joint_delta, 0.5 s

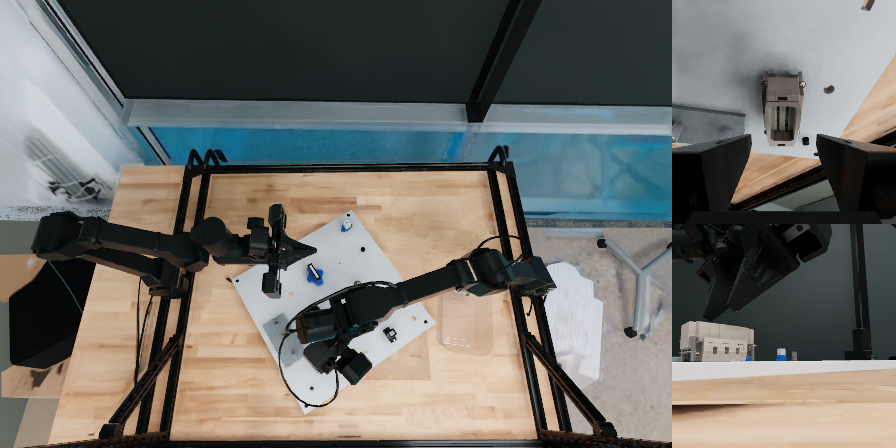R joints 16 135 120 -51 -12 -25, 518 191 85, 31 31 -90, -70 72 0, 50. Camera 478 300 1028, 2 -43 -90, -100 -1 -1

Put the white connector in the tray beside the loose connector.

R501496461542501500499
